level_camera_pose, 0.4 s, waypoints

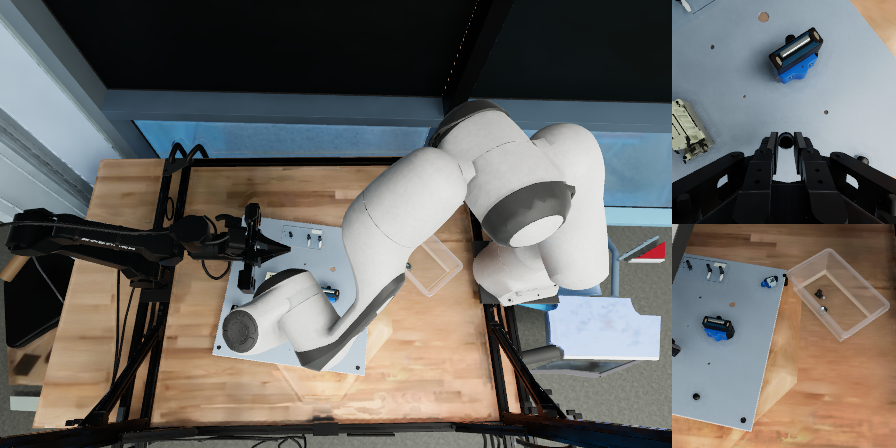R -83 978 168, 20 95 23, 75 1 -67, 15. Camera 1072, 1 92 39, 100 -1 0
R479744292520595523575501433015

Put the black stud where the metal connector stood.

R476750291520595524576500435000
